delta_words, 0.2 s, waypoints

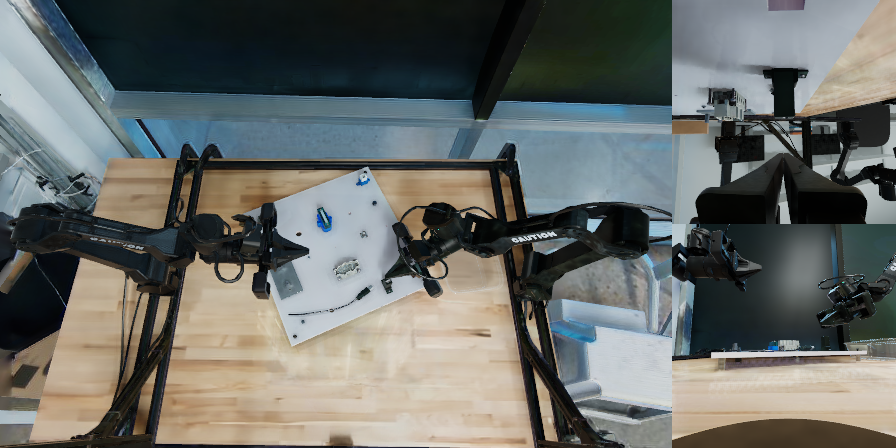R 118 930 299, -82 43 -37, 40 -2 -92, 0. Camera 1038, -1 91 42, 100 1 0

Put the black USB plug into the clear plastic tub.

R left 3 up 1 near 1 tipaway 1 tipright 2 open 36
